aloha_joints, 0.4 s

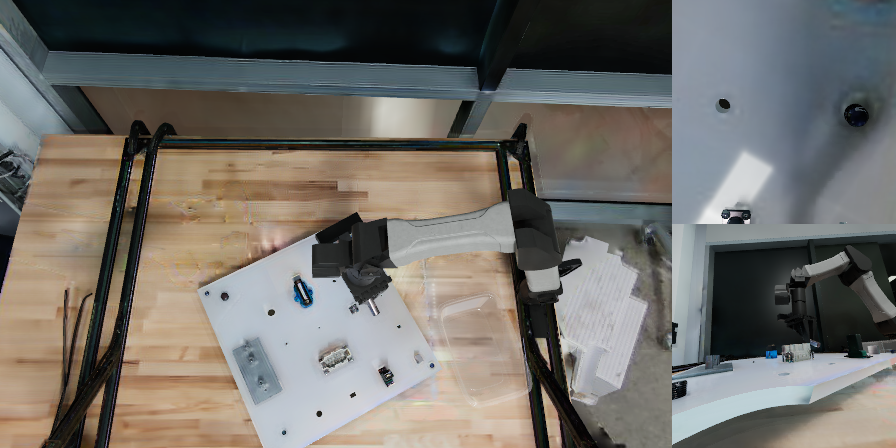R joints 2 115 95 -68 4 61, 367 36 82, 2 -7 -100, -86 -51 2, 13. Camera 452 269 1052, -2 -38 -93, -100 0 2
[0.029, 2.012, 1.655, -1.191, 0.077, 1.065, 0.18]

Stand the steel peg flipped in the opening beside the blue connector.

[0.145, 1.917, 1.654, -1.033, 0.246, 0.876, 0.00]
